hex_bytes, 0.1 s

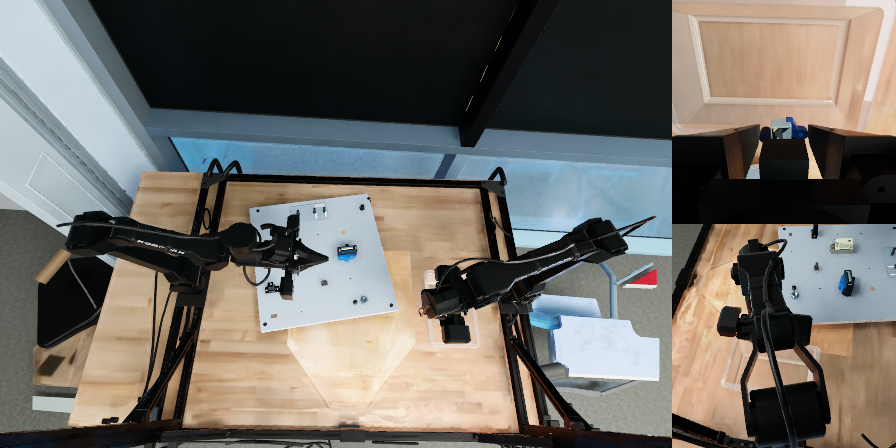R 303 958 224, -9 100 0, 0 0 -100, 42. Camera 1057, 3 90 44, 100 -3 0

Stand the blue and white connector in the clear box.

88E82586780A802811FFF
